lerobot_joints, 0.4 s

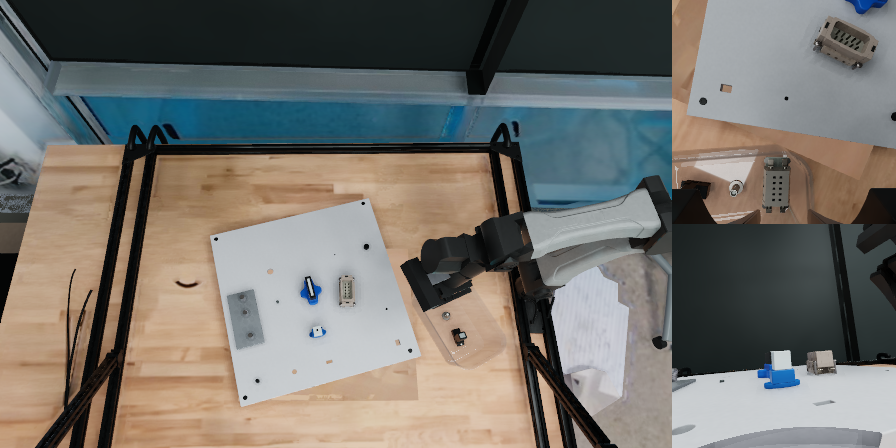R joints 6 68 52 -53 -1 -19, 220 14 104, 35 6 -93, 41 -91 10, 40. Camera 452 307 1060, -2 -41 -91, -100 1 2
{"j1.pos": 6.3, "j2.pos": 67.6, "j3.pos": 51.9, "j4.pos": -53.4, "j5.pos": -1.4, "j6.pos": -19.0, "grip.pos": 55}

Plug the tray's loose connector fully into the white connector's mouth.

{"j1.pos": 6.2, "j2.pos": 67.4, "j3.pos": 51.7, "j4.pos": -54.0, "j5.pos": -2.1, "j6.pos": -19.0, "grip.pos": 54}
